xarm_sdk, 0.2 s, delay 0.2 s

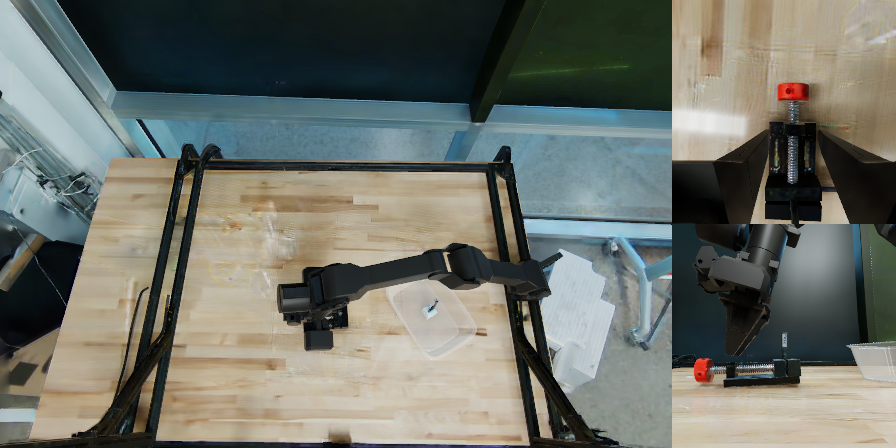R 536 85 54, 27 3 -96, 8 -100 -1, 44. Camera 475 302 1038, 0 -42 -91, -100 -2 0
arm.set_servo_cartesian([536.4, 85.2, 53.7, -179.7, -15.5, 4.7])
arm.set_gripper_position(438)

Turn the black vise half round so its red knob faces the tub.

arm.set_servo_cartesian([538.5, 83.9, 33.8, -180.2, -14.9, 4.5])
arm.set_gripper_position(386)
